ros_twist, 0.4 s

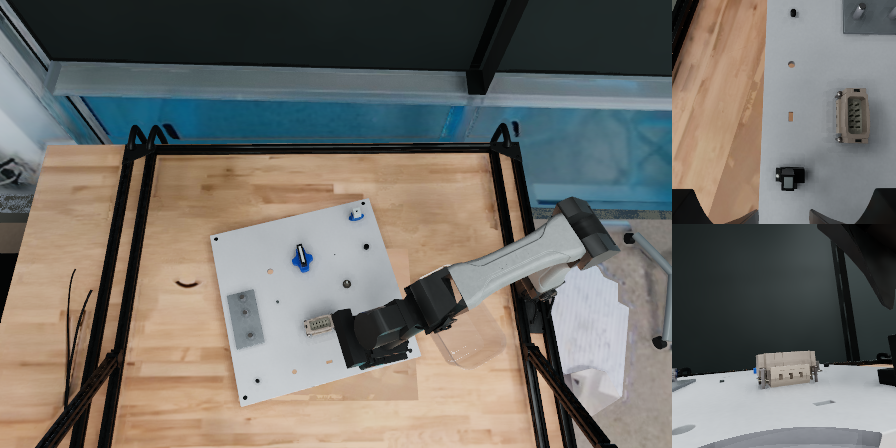R 353 141 112, 43 15 -89, 28 -96 -2, 43. Camera 452 307 1060, -2 -41 -91, -100 1 2

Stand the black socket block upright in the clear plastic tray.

twist: {linear: {x: 0.044, y: 0.008, z: -0.089}, angular: {x: -0.10, y: 0.21, z: -0.06}}
gripper: {position: 0.044}
